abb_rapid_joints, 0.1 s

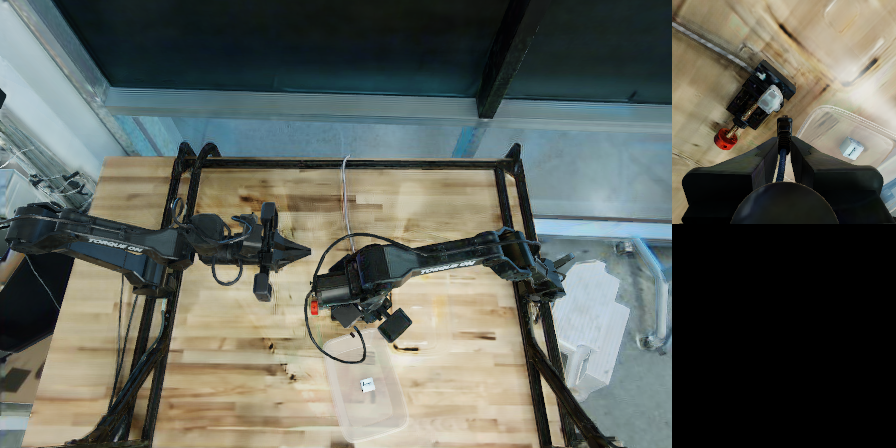R joints 11 126 123 -87 0 -31, 416 76 147, 1 0 -100, -66 75 -1, 10. Camera 474 301 1034, 1 -42 -91, -100 -2 -1
MoveAbsJ [10.7,126.1,123.0,-86.7,0.4,-30.9], vmax, fine, tool0;
g_MoveTo 10.4;

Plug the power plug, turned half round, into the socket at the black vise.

MoveAbsJ [9.6,126.0,123.1,-86.9,0.5,-35.2], vmax, fine, tool0;
g_MoveTo 0.0;
